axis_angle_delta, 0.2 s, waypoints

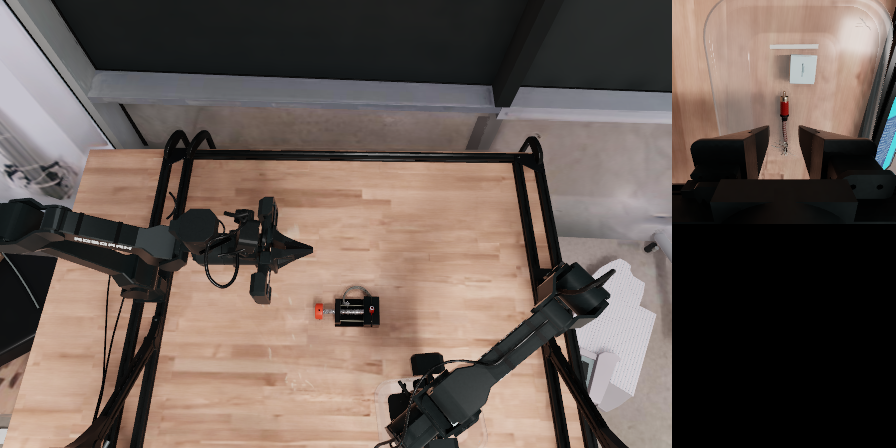R 307 254 69, 0 1 -100, -10 99 1, 27. Camera 484 321 1057, 1 -43 -90, -100 -2 0

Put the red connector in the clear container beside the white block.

position: 0.4 -3.1 4.6; rotation: 0.24 -0.17 0.96 0.2; gripper: 2.8
